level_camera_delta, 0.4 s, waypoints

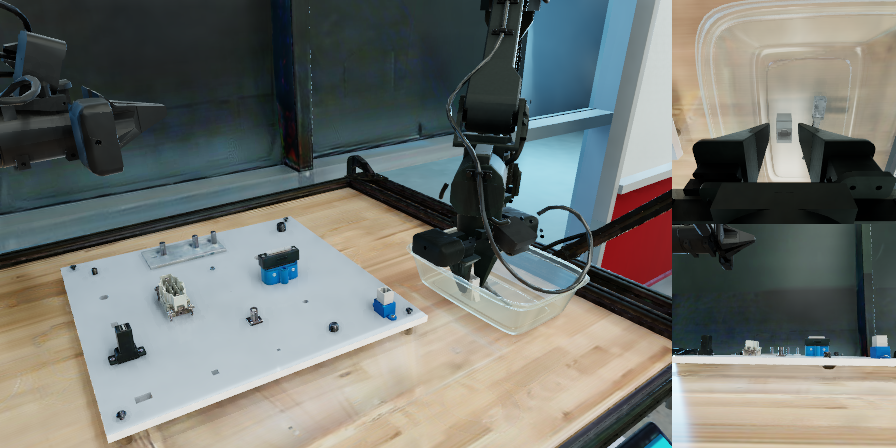R 191 373 656, 0 100 0, 84 0 54, 29. Camera 402, 0 40 92, 100 0 0

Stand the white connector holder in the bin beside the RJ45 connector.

R498456498500500500501
